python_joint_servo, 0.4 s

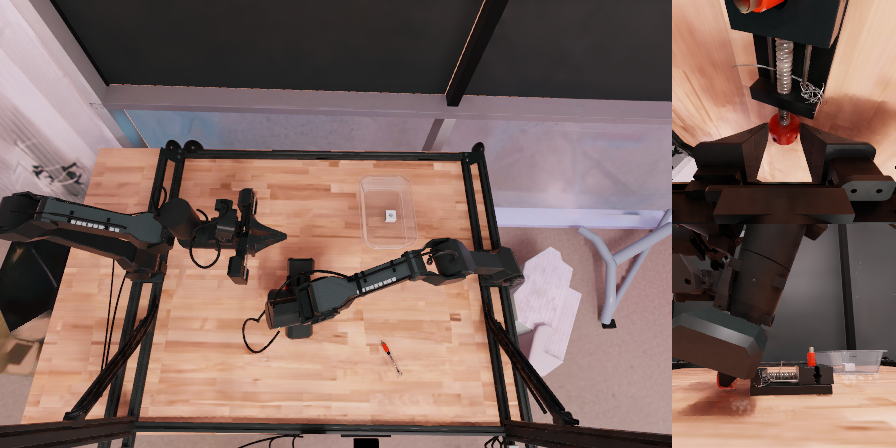R joints 15 139 113 -47 28 6, 531 56 27, 37 -39 -84, 1 91 -42, 32. Camera 463 308 1017, -4 -41 -91, -100 0 5
arm.servo_j([0.258, 2.420, 1.973, -0.827, 0.488, 0.110])
arm.gripper.move(0.032)

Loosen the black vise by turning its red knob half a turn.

arm.servo_j([0.148, 2.338, 1.875, -0.738, 0.146, 0.114])
arm.gripper.move(0.012)
